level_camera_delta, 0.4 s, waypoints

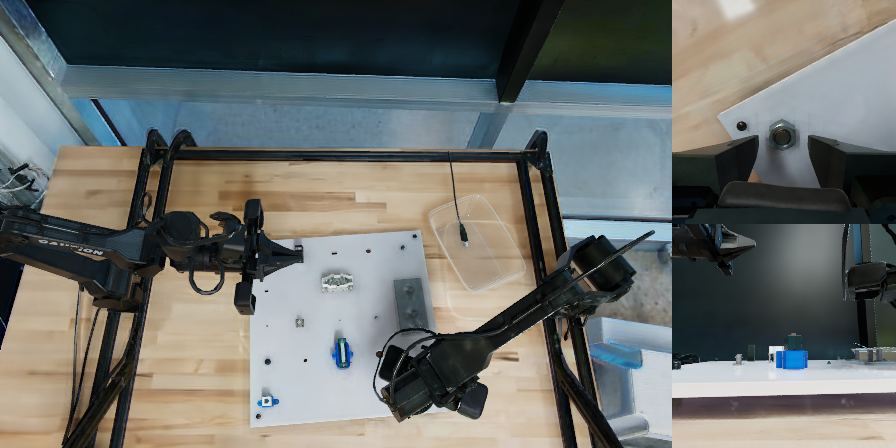R 173 988 124, -2 100 -1, -92 -1 40, 41. Camera 1044, 0 90 43, 100 -1 0

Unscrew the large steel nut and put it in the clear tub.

R500514499500500500499
